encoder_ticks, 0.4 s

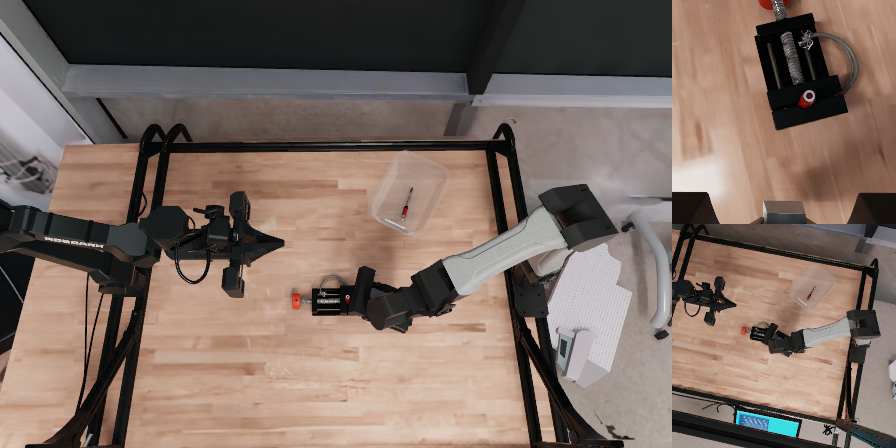R joints 20 98 60 -31 14 33, 325 102 54, 41 -11 -91, -25 -97 0, 27. Camera 450 315 1068, -1 -40 -92, -100 1 0
2281,3167,2734,1692,2208,2418,27

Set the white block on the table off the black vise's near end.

2169,3154,2630,1822,2105,2155,0
